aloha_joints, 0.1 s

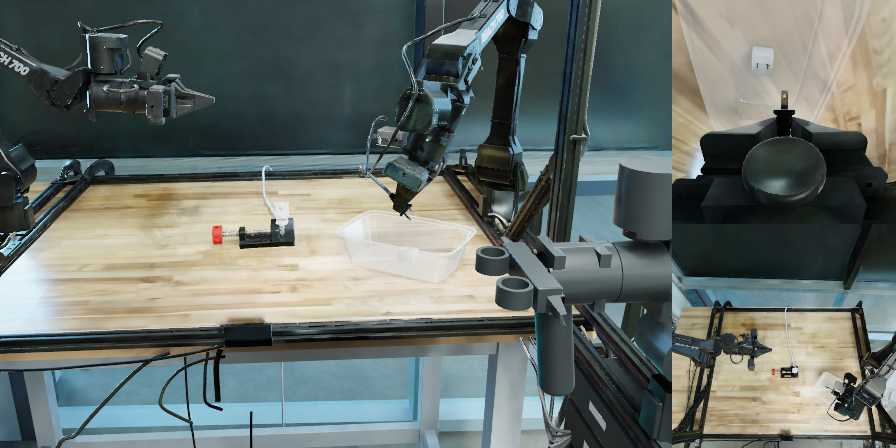R joints 51 84 59 -57 22 75, 219 175 111, 37 -13 -92, 42 91 5, 13. Camera 379 1217 461, -5 -94 -34, -100 5 -1
[0.898, 1.473, 1.034, -0.992, 0.378, 1.317, 0.16]

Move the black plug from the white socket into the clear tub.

[0.929, 1.507, 1.065, -1.046, 0.316, 1.391, 0.00]
